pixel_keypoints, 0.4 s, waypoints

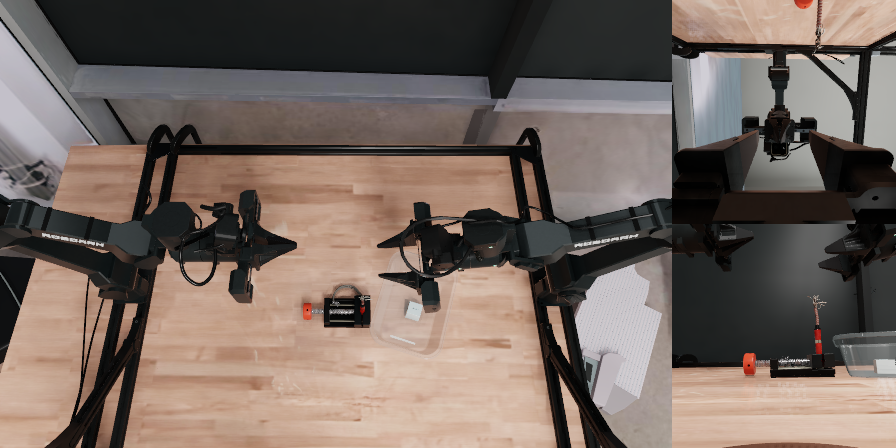R 86 65 838, -97 11 22, 1 91 -42, 51. Camera 1016, -1 -43 -90

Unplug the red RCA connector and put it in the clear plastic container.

R594589573541594615546641620
